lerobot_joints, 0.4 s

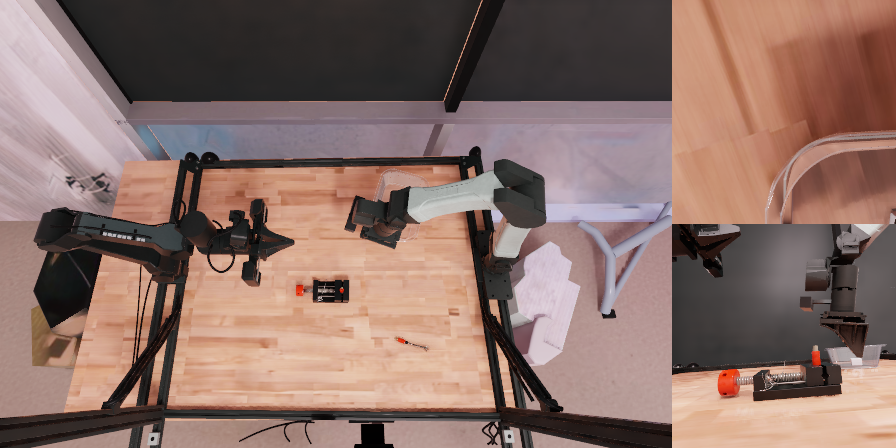R joints -10 102 62 -41 11 6, 283 -80 46, 11 -22 -97, -31 -93 17, 38. Camera 447 319 1068, -1 -39 -92, -100 0 0
{"j1.pos": -10.2, "j2.pos": 102.2, "j3.pos": 61.8, "j4.pos": -41.3, "j5.pos": 11.2, "j6.pos": 6.4, "grip.pos": 51}

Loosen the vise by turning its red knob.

{"j1.pos": -6.2, "j2.pos": 98.3, "j3.pos": 68.9, "j4.pos": -51.9, "j5.pos": 13.4, "j6.pos": 10.1, "grip.pos": 51}
